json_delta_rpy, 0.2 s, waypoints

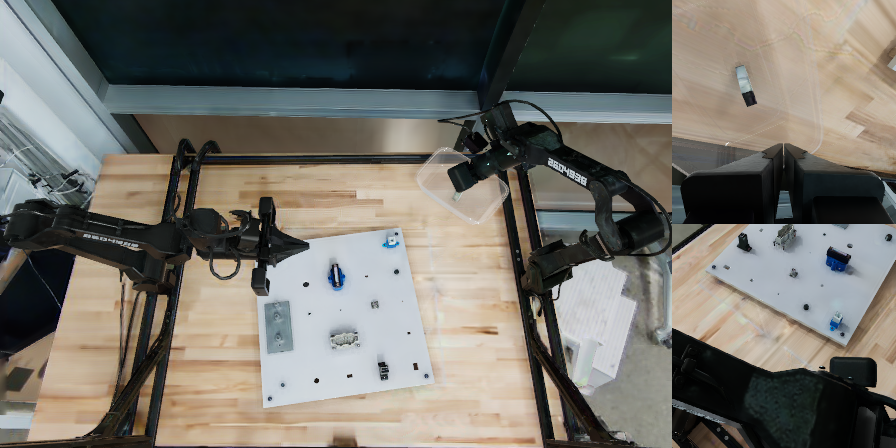R 179 -246 112, 46 -15 -88, 77 56 31, 0. Camera 465 308 1047, 2 -41 -91, -100 -1 -2

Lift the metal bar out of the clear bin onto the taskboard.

{"arm": {"position": {"x": -15.1, "y": 9.8, "z": -10.0}, "rotation": {"roll": -5.8, "pitch": 1.5, "yaw": 2.5}, "grip": 0.08}}
